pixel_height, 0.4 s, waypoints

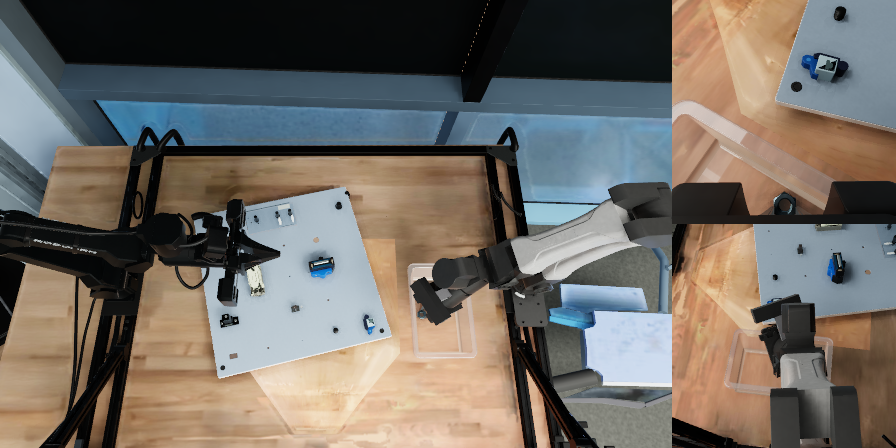R 221 1058 233, -55 77 -32, -50 0 87, 16. Camera 1073, 1 92 39, 100 -1 0

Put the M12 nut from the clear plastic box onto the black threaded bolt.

R435308046500501500484
